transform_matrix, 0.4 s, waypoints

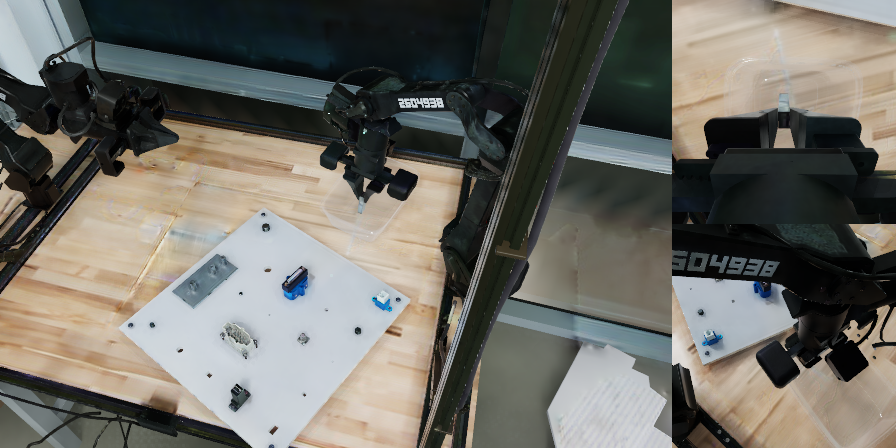R 226 -114 105, 8 3 -100, 97 -23 7, 10. Camera 76 640 905, 17 -63 -76, -97 -26 -1
matrix: 0.230 0.970 0.076 0.226 0.972 -0.233 0.025 -0.114 0.042 0.068 -0.997 0.105; gripper: 0.010

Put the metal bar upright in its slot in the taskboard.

matrix: 0.249 0.963 0.102 0.230 0.967 -0.253 0.031 -0.053 0.056 0.091 -0.994 0.146; gripper: 0.000
